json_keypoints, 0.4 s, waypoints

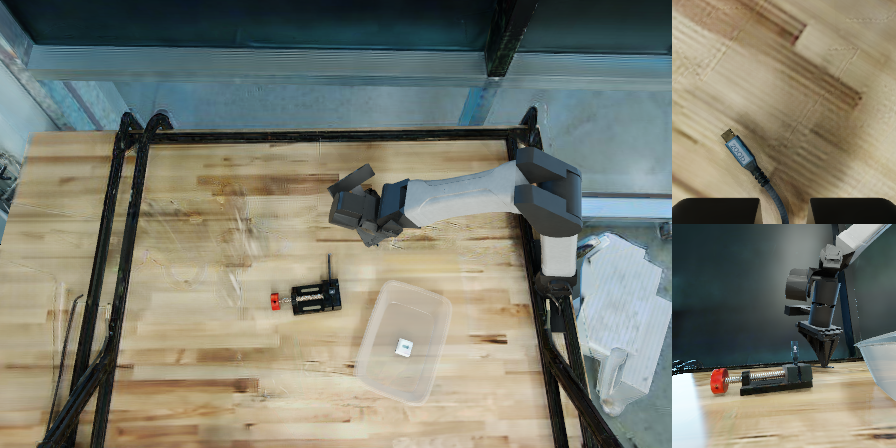R 363 -116 24, 16 -47 -87, -84 -52 12, 2. Camera 444 312 1067, 0 -40 -92, -100 1 0
{"arm": {"points": [343.5, -59.7, 128.1, 372.2, -109.7, 22.3, 353.4, -121.4, 25.0]}}

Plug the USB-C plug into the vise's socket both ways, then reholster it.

{"arm": {"points": [339.6, -61.6, 119.3, 364.3, -111.9, 12.7, 347.4, -122.2, 15.5]}}
